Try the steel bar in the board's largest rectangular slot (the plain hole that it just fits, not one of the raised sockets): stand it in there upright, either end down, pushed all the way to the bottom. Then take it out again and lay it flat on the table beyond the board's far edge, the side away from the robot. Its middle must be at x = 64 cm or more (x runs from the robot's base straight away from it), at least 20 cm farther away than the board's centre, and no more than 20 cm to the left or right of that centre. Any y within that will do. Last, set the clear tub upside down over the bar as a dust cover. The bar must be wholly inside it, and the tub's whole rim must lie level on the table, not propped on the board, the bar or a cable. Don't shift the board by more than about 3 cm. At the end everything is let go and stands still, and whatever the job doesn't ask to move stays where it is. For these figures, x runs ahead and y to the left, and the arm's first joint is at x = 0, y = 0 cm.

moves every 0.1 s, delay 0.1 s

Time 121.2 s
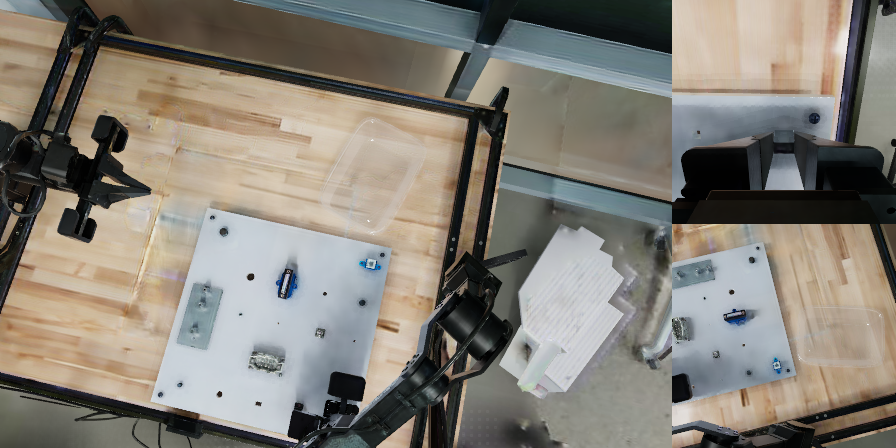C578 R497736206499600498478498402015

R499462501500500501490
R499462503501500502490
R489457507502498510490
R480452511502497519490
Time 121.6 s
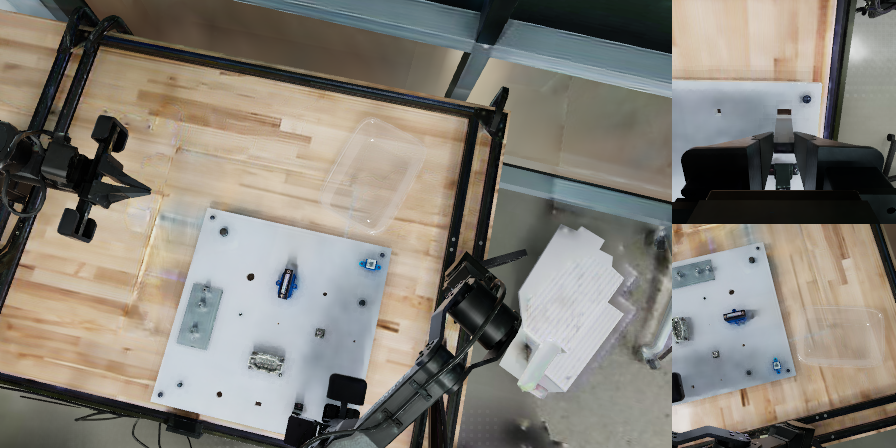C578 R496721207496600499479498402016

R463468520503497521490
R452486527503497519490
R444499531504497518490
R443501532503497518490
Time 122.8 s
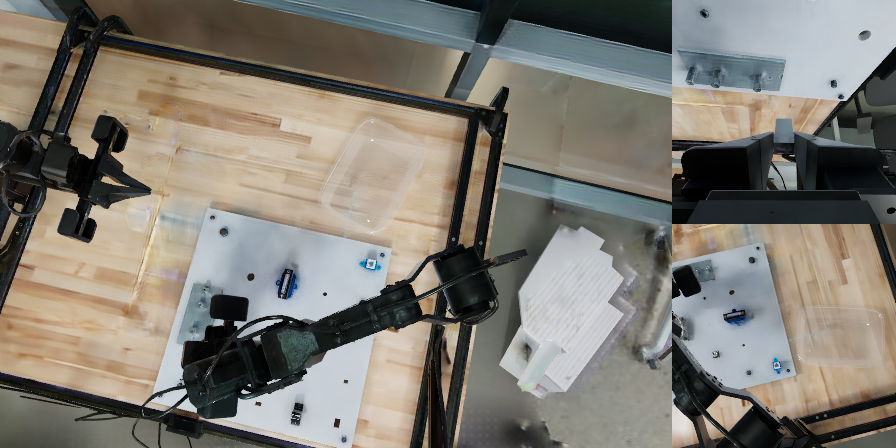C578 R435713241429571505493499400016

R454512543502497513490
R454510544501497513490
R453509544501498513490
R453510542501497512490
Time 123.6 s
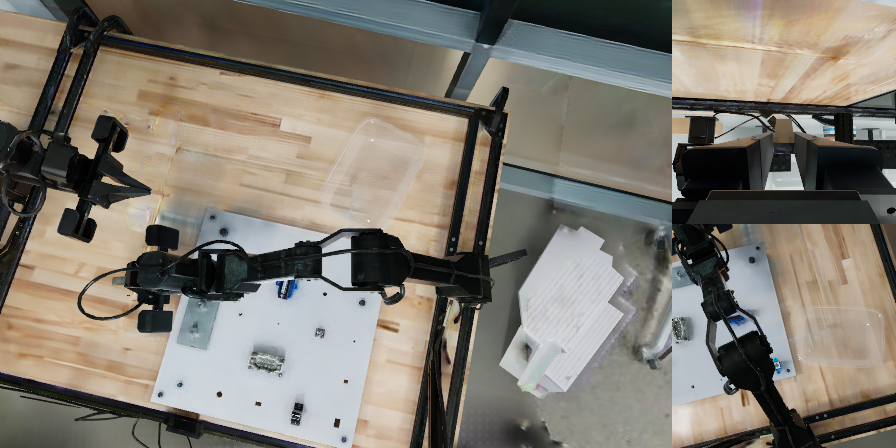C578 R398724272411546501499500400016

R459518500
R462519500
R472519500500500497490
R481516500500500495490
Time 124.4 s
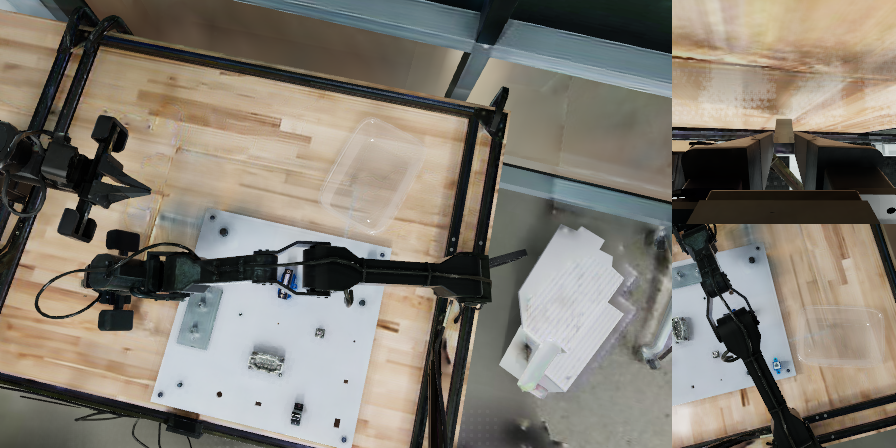C578 R377738272415553501500500400016

hold
hold
hold
R500499500500500500521
R500499500500499500521
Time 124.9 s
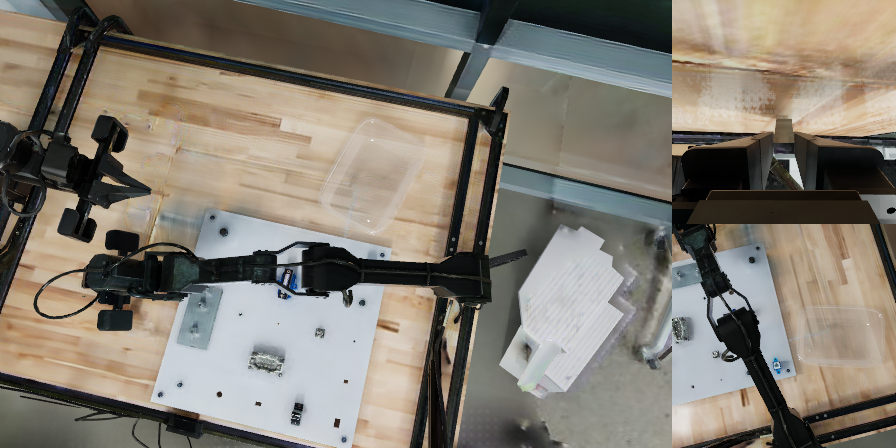C578 R377739272416554501500500400016

R500500500500500500517
hold
hold
hold
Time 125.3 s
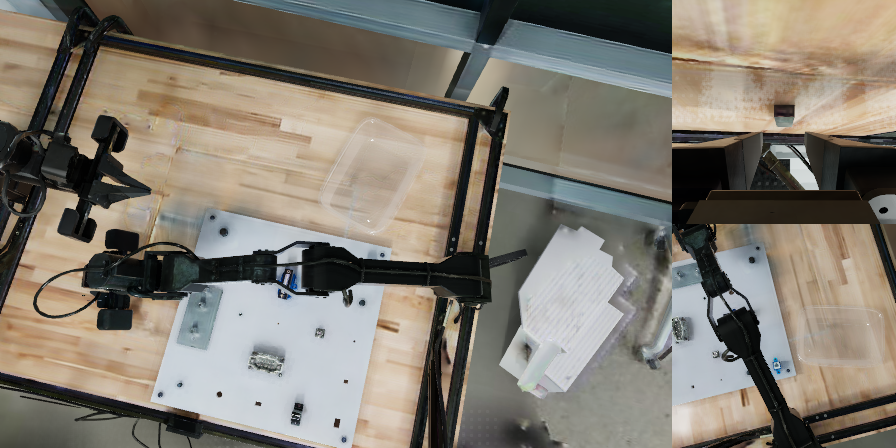C578 R377739272416554501499500400034

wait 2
R507489500500500504500
R514476500500500509500
R529473500500500508500
R541474499500500504500
R552478501
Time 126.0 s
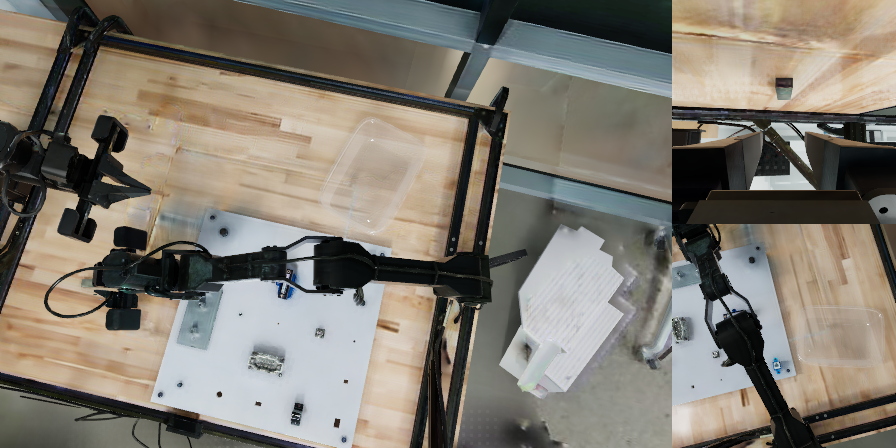C578 R385730272411546501499501400034

R557479503500501498500
R556484516499504494500
R553489529499507492500
R551490540498510491500
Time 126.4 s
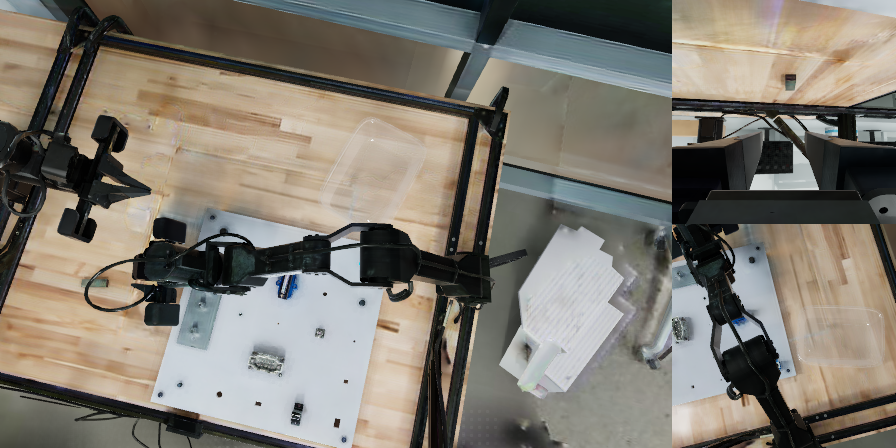C578 R406721276413549503496500400034

R551492541498510490500
R550491542498511490500
R550493542498511489500
R550492541498510490500
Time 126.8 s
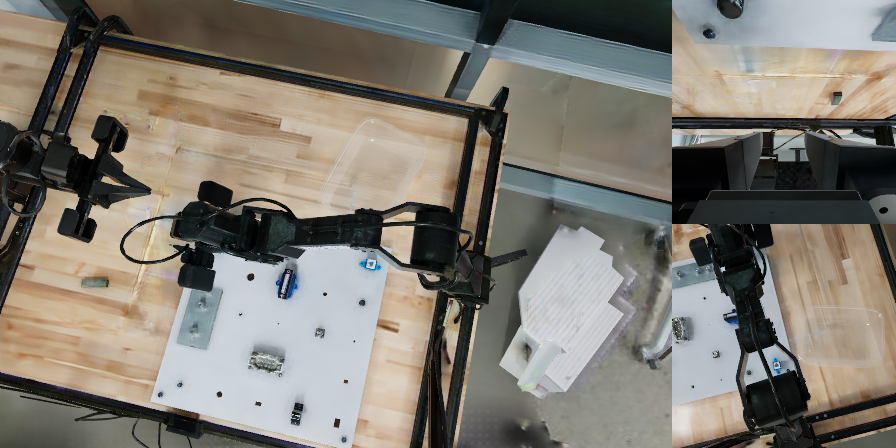C578 R427717293422561514481499402034

R550492541498510490500
R550494537496513489500
R549496533494516489500
R547500524491521489500
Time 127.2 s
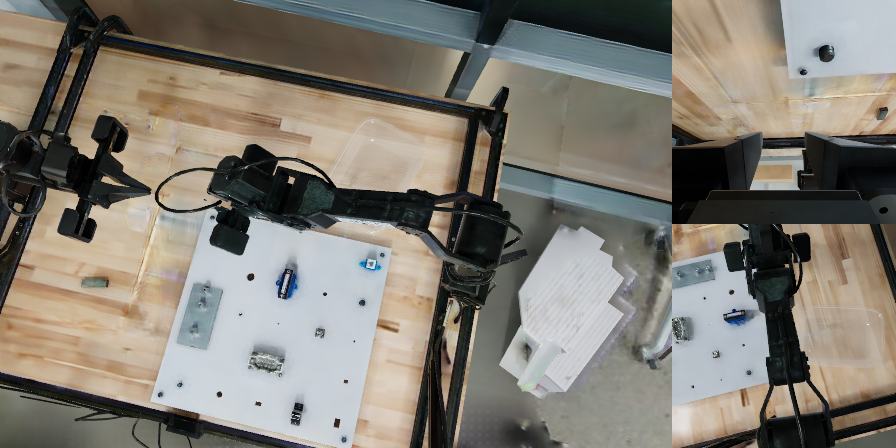C578 R446713309434572523465499406034

R547503520489526488500
R546503517488527488500
R546502518488527488500
R546502517488527488500
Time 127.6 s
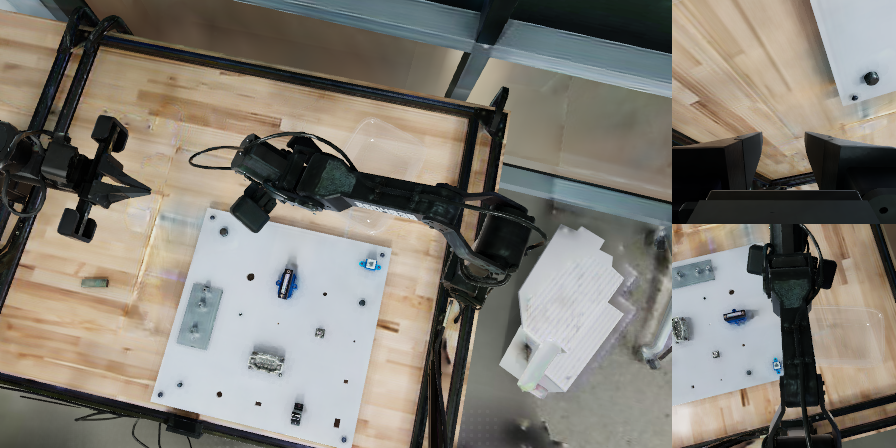C578 R465714317457585531434494425034

R546502517488528488500
R546503517488528488500
R546502517488527488500
R546503517487527488500
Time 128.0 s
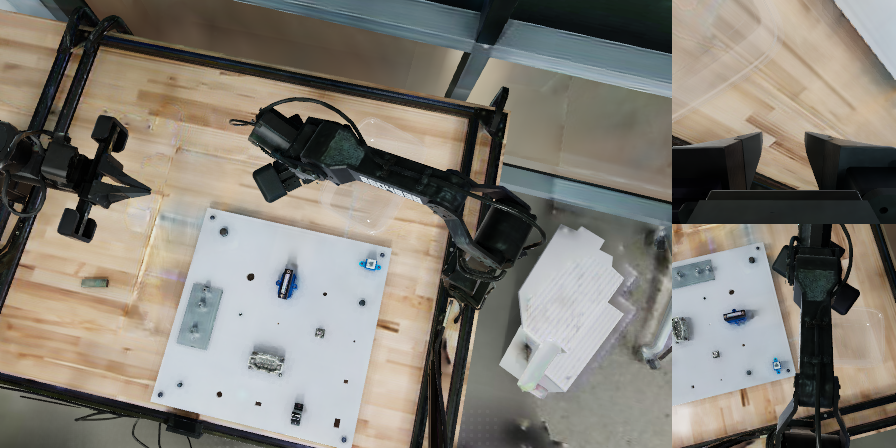C578 R484714324484595528410498456034

R546502516487527488500
R546503516488527488500
R546503516488527488500
R546502516488527489500
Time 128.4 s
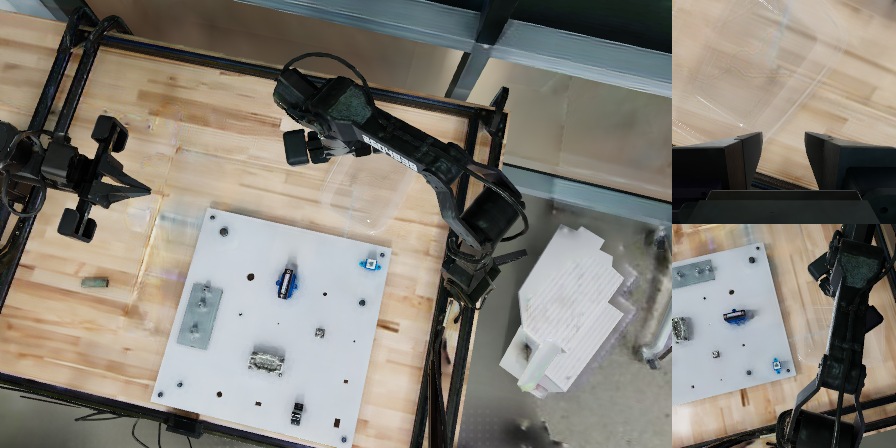C578 R503715331508599512401509492034

R545501515488527488500
R526501508492516493500
R508500503497505498500
R499501500
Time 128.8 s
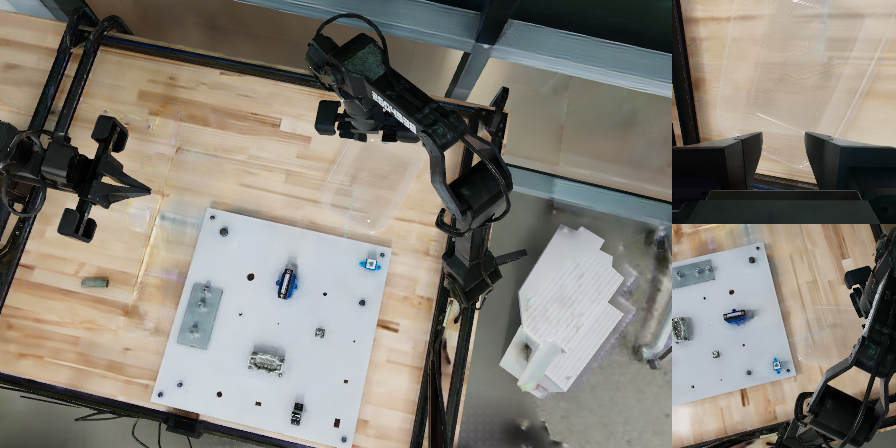C578 R517715335522598495404522519034

hold
hold
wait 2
R484505499499509497500
R466511498498517495500
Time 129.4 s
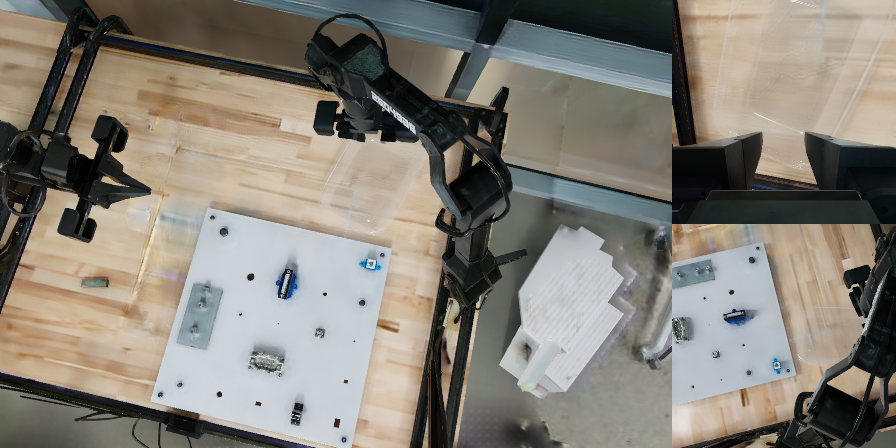C578 R515716335521598495404522519034

R459514498497521494500
R461515498497520494500
R476519497498513496500
R491522497499508498500
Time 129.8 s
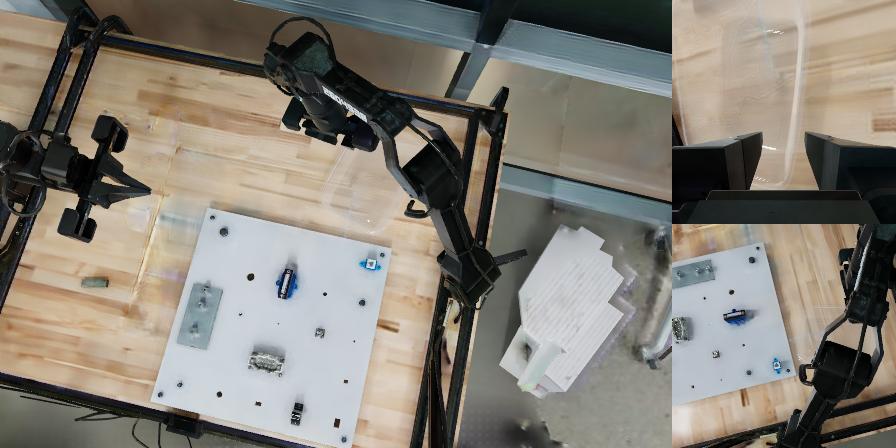C578 R501721334527595486415531542034

R501523497
R504522496
R505519497
R505516497
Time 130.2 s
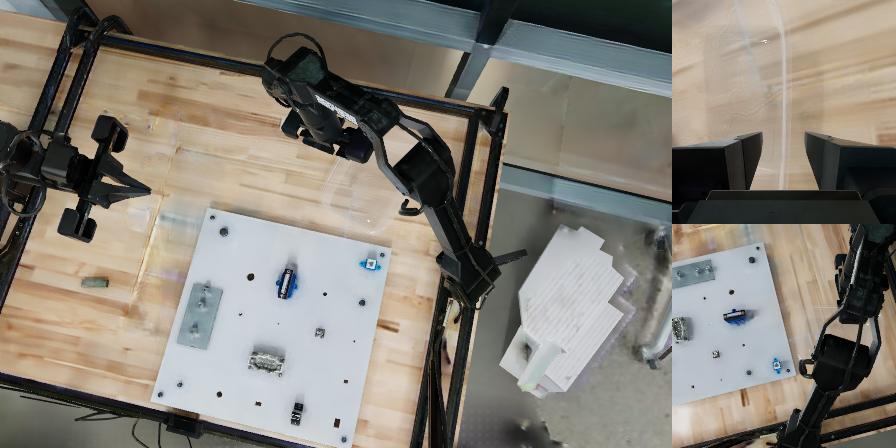C578 R501730333527595484417532545034

R503509499
R501503500
hold
hold
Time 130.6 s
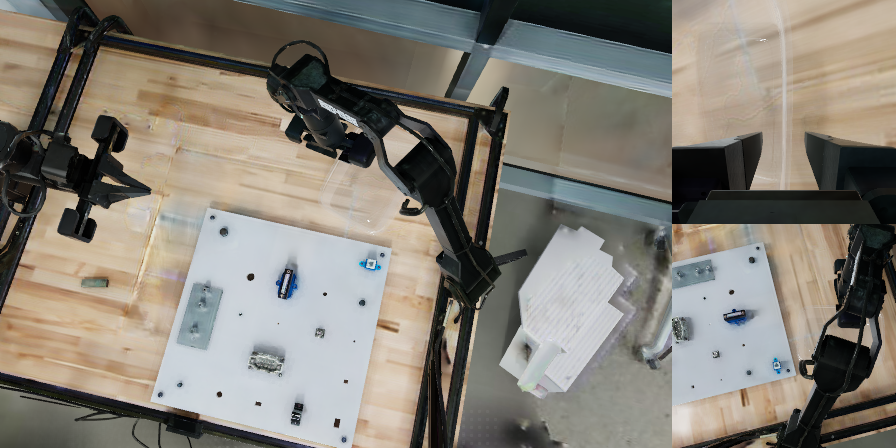C578 R502734333527595484417532546034

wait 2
R500500499500500500465
R500500500501500500465
R500500500500500500478
R500500500500500500493
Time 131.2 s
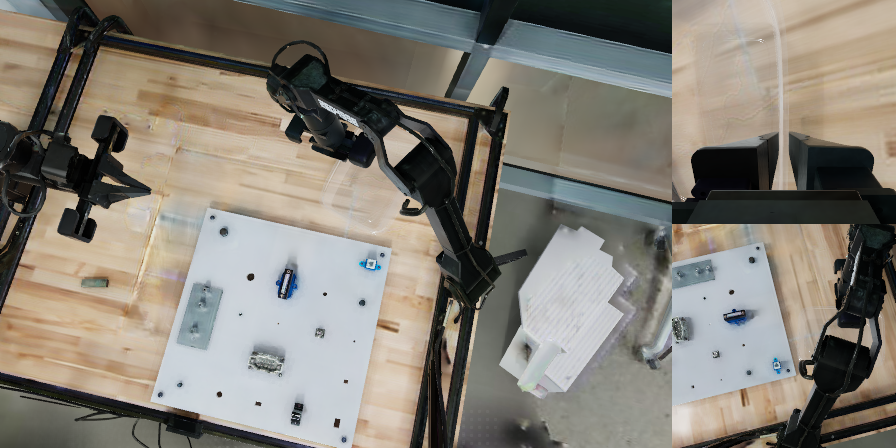C578 R502734333527595484417532546007

R500500500500500500493
R500500500500500500493
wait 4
R500485501
R498469502
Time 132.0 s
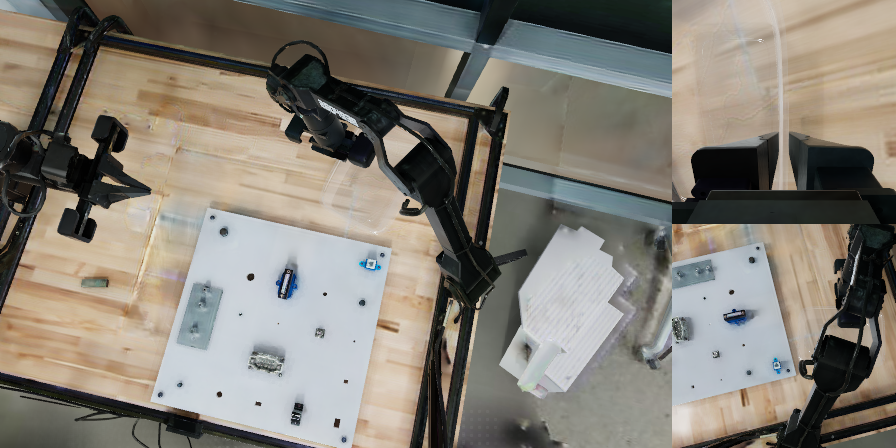C578 R502733333527595484417532546007

R493457502502499504493
R489454501504499507493
R480450499508498514493
R473446497510496520493
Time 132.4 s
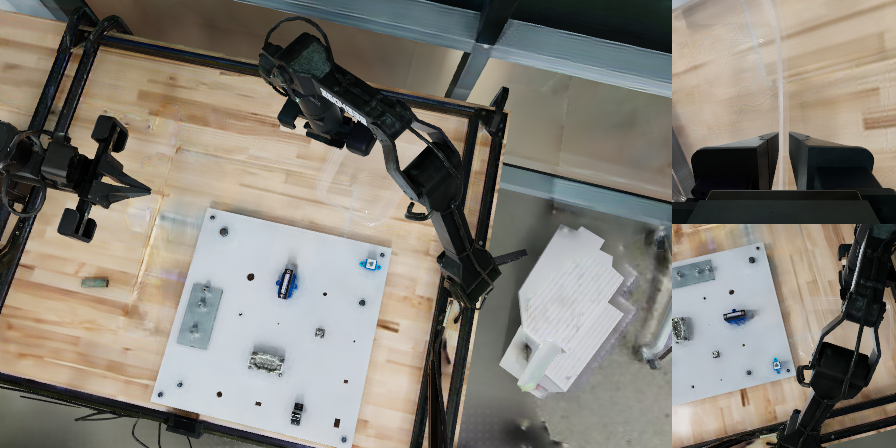C578 R499717333521597488415524546007

R469450489511495524493
R469459482511495524494
R470468474510494524493
R470472469509493525493
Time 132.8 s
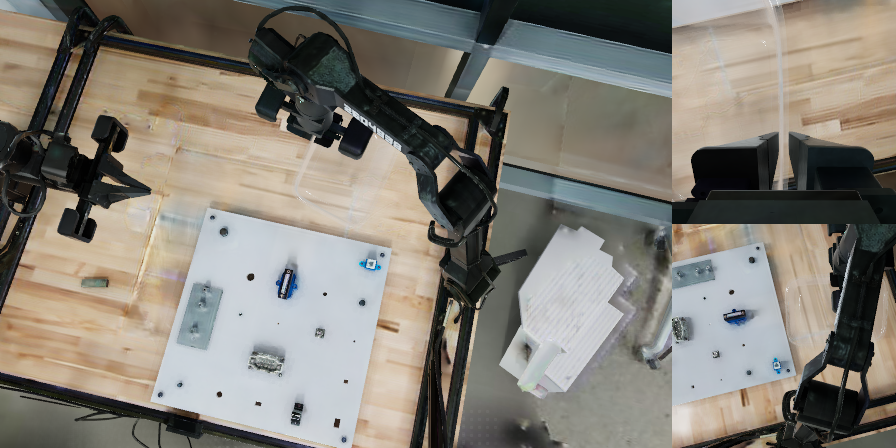C578 R487698328491599503409490541007

R471475467509493525493
R471474466509494525493
R471473466509494525494
R470474466509493525494
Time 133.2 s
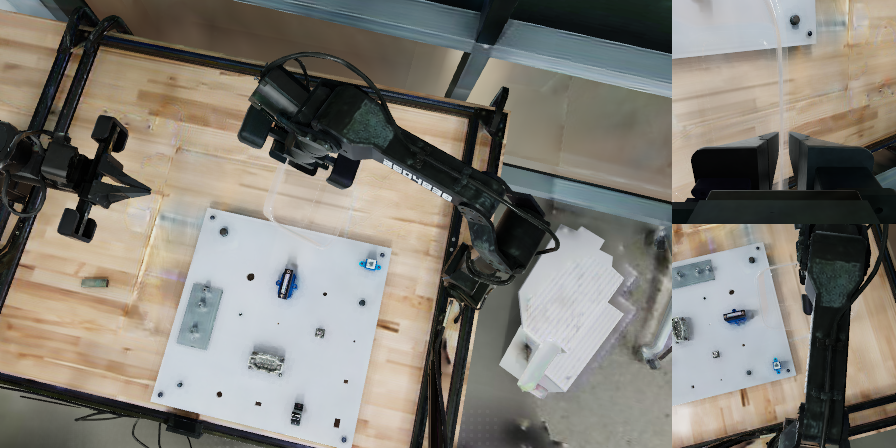C578 R475688315457589513416455529007

R465482464508494525494
R461489462507495525493
R455496460505495525493
R452500458505495524493
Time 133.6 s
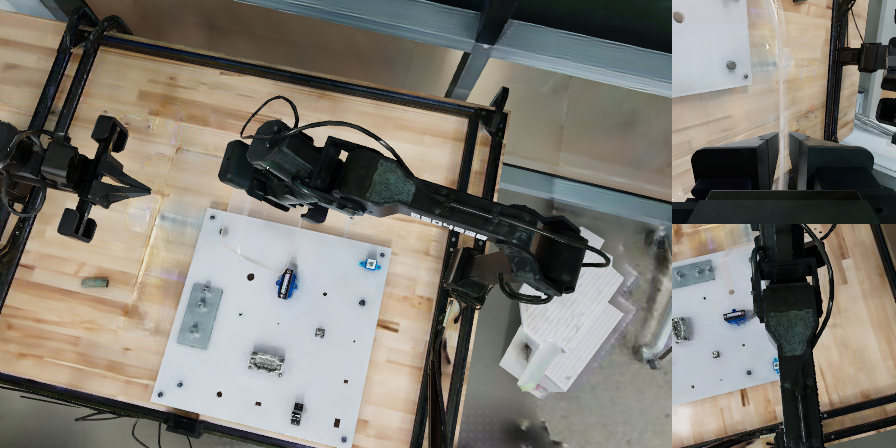C578 R460682301428567517435426517007

R451502458504496524494
R451503458504496524493
R451502458504495524493
R452503457504495524493
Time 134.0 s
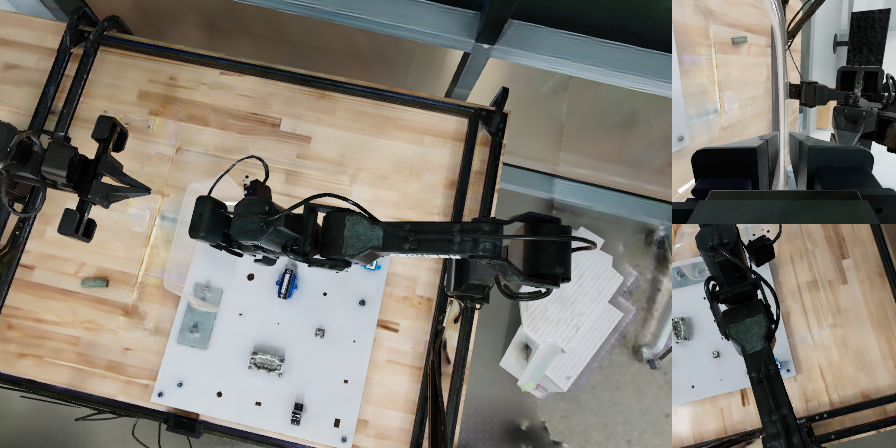C578 R440683284409539515462408508007

R450502462504496523493
R449503466504497521493
R444505483503498515493
R440506496502499510493
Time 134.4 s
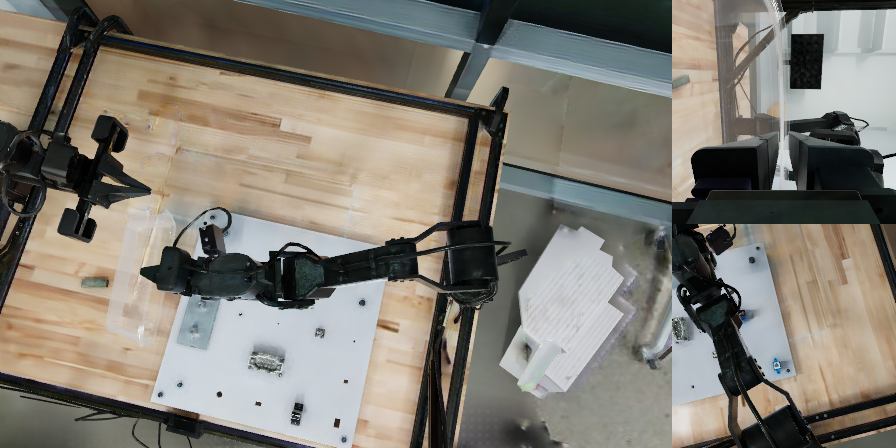C578 R419685269401510511491400501007

R437508505501500506493
R437509506500500506493
R444510506500500505493
R450513505501499503493
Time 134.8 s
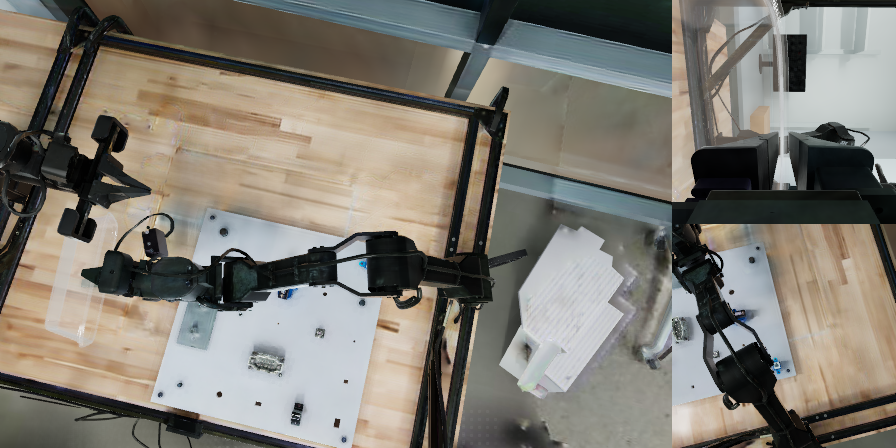C578 R394690271401500511500400500007

R458514505
R464516503
R471517503
R475516502
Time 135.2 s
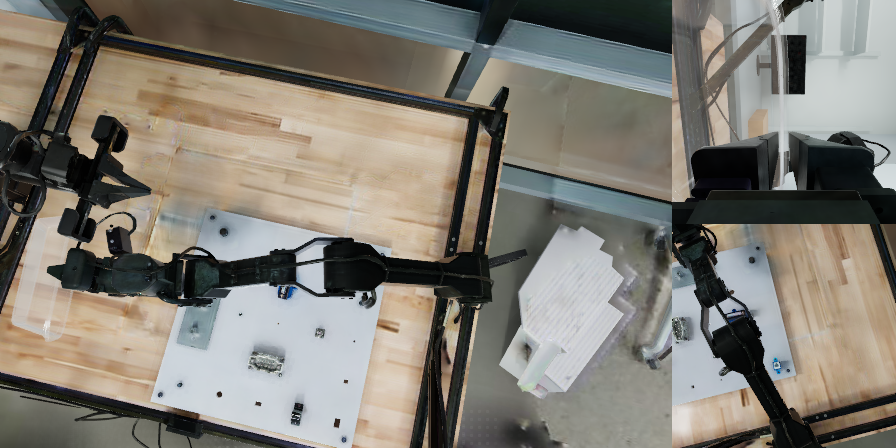C578 R378697273401499511501400499007

R481516502
R486515502
R491513500
R493514501
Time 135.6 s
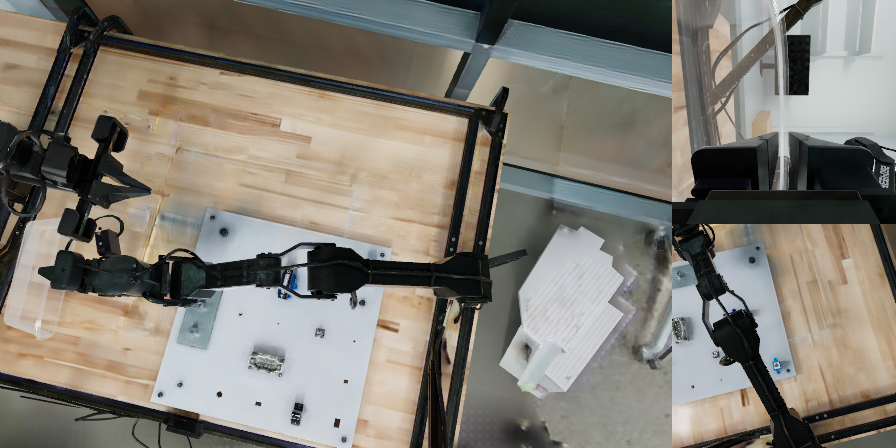C578 R371704274401499511501400499007

R496508500
R498502500
R499497500
R500498500
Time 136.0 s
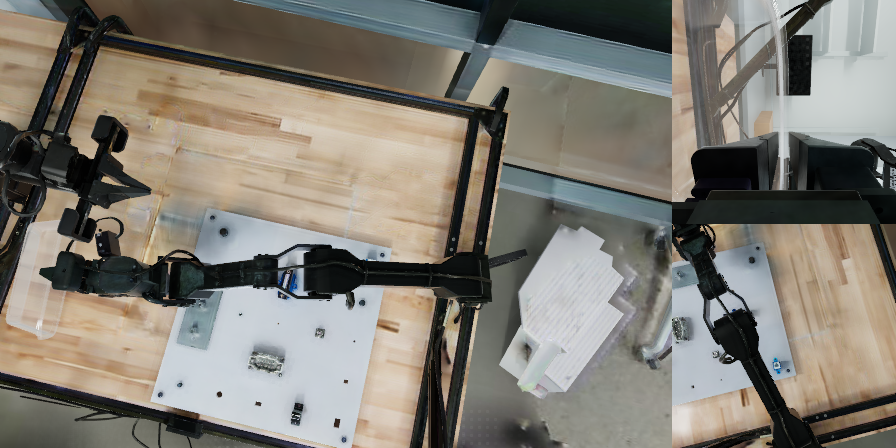C578 R370707274401499511501400499007

hold
hold
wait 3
R506503499499500498508
R513506497499500496500
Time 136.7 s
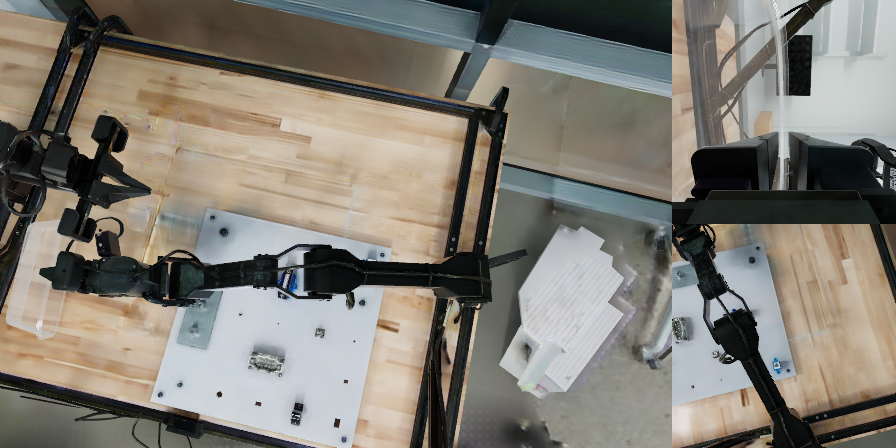C578 R370707274401499511501400499007

R516510499499500495500
R516511497499500494500
R516512498499500493500
R515513499499500493500
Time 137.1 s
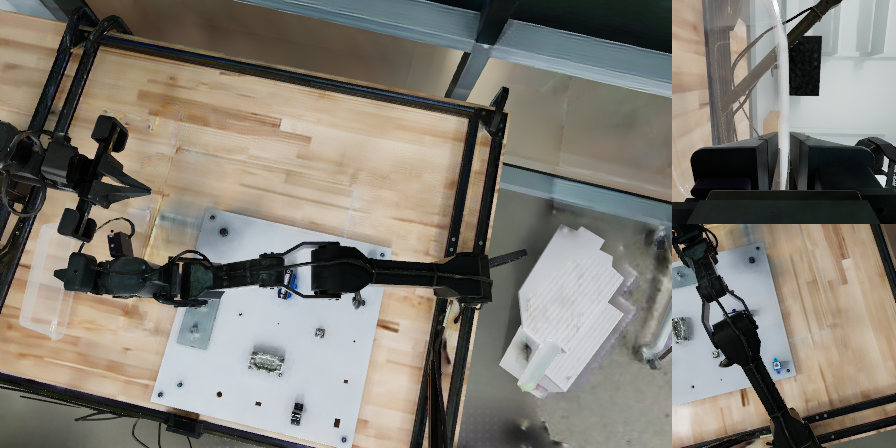C578 R376709273401505510495400500007

R515514499499500492500
R515515499499501491500
R508515499499500491500
R501516500500500492508
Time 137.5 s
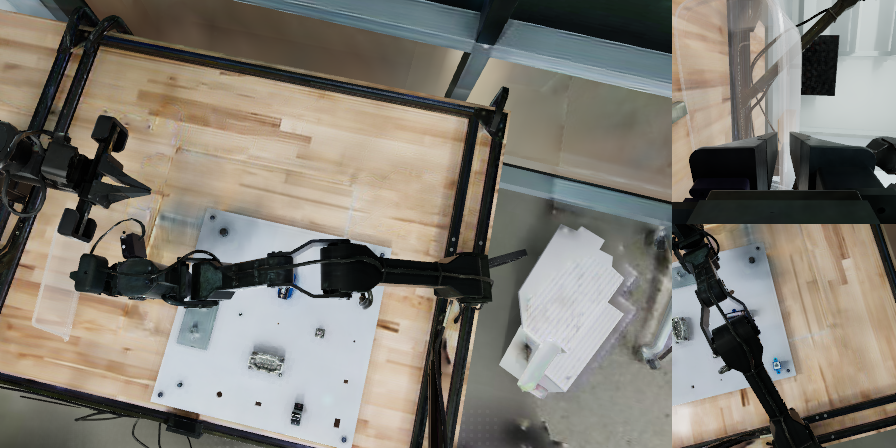C578 R381711272402514511486401501009

R493513501500500494500
R490513501499500495500
R491514501499500495500
R495513500500500496500
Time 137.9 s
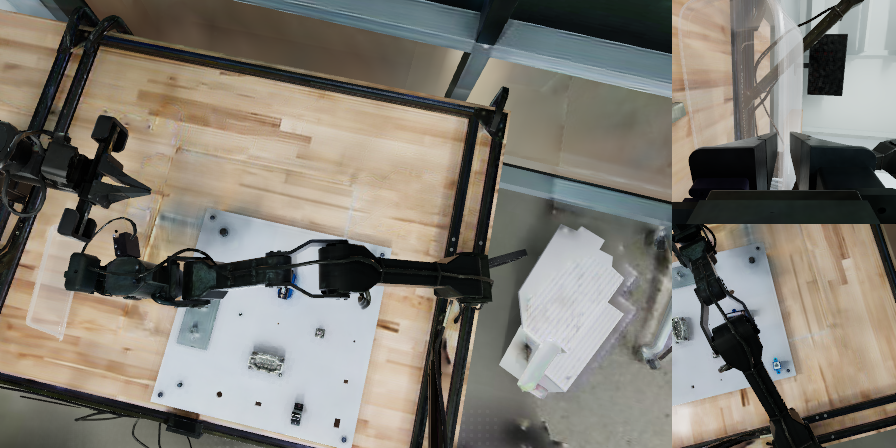C578 R378711273402518511482402502009

R497515501500500495500
R497515501500500496500
R496516500500500496500
R496516500500500495500
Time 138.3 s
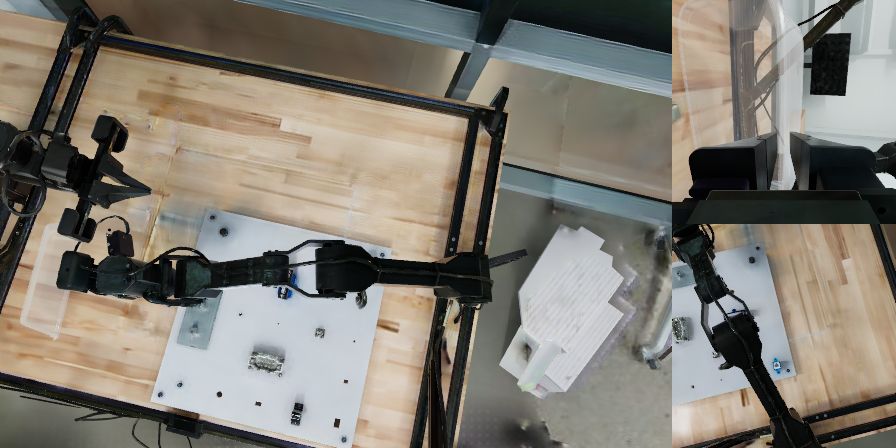C578 R376710273402519511481402502009

R496516501500500495500
R496518500500500495500
R498518500500500496500
R501516500500500496500
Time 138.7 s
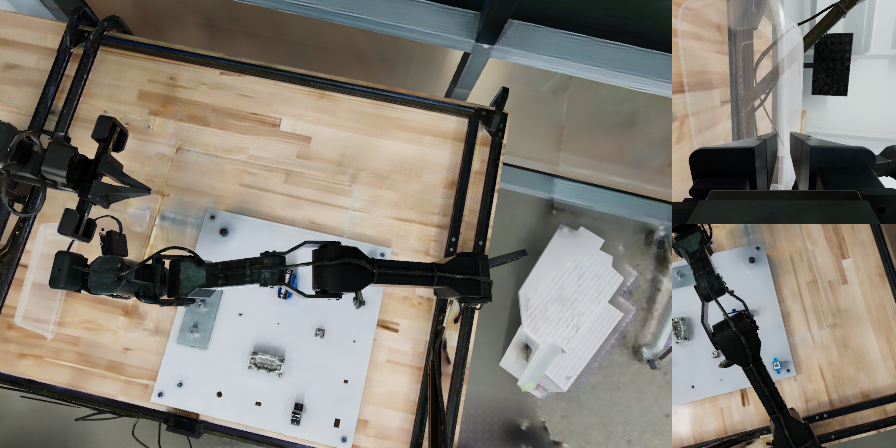C578 R374710273403520511480402502009

R502517500500500496500
R502515501500500497500
R502516500500500497500
R502517500500500496500
R502517500500500496500
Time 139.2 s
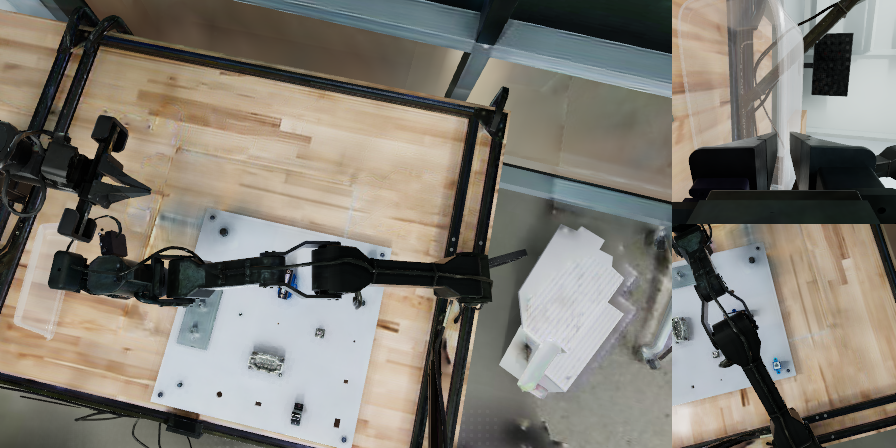C578 R374710273403520511480402502009

R502517500500500496500
R502518500500500496500
R502516500500500497500
R502517500500500496500
R502517500500500496500
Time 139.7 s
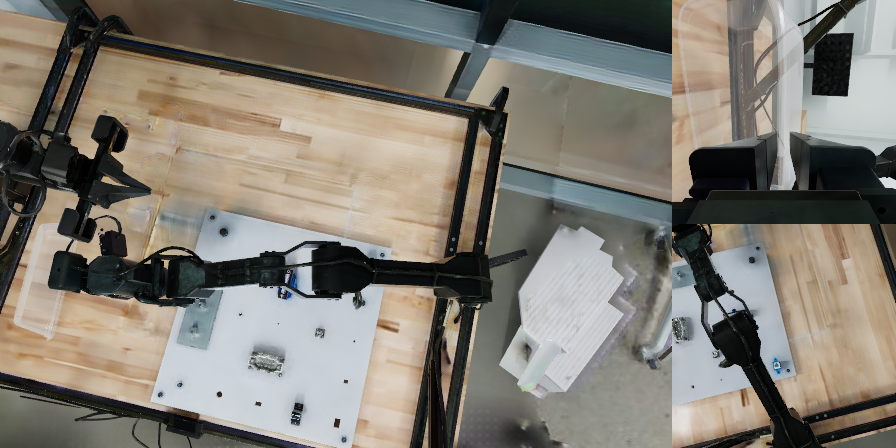C578 R374710273403520511480402502009

R502516500500500496500
R502517500500500496500
R502517500500500497500
R502517500500500496540
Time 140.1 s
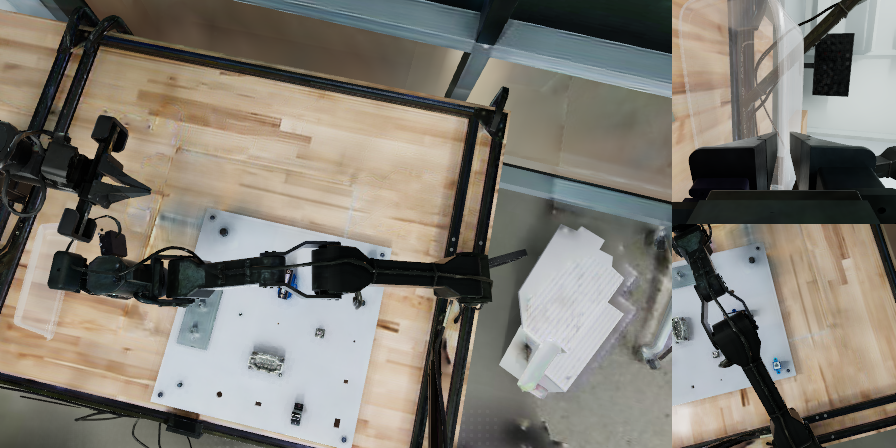C578 R374710273403520511480402502009

R503518500499500494540
R502516500499500494540
R501503500500500497538
R500493499500500499526
